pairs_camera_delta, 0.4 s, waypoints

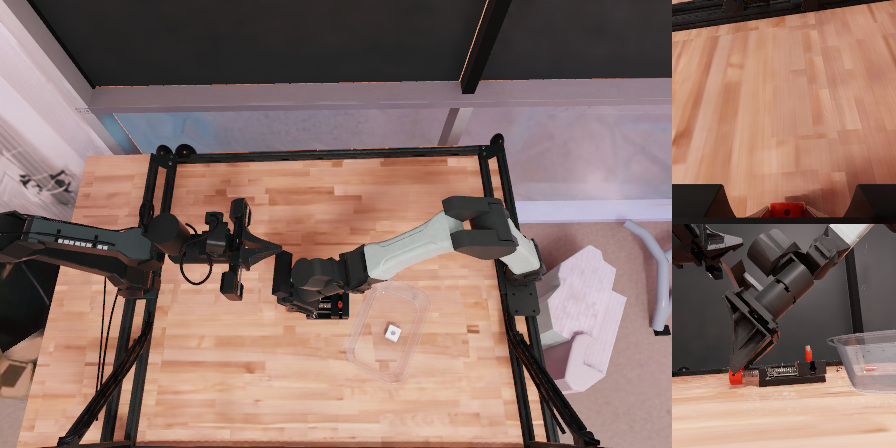R -102 185 1057, -74 33 58, 2 -86 51, 29. Camera 1072, -1 -40 -92

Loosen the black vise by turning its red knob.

position x=+3 y=-4 z=+1 rotation rx=-42.6 ry=-0.4 rz=+0.0 grip=-29
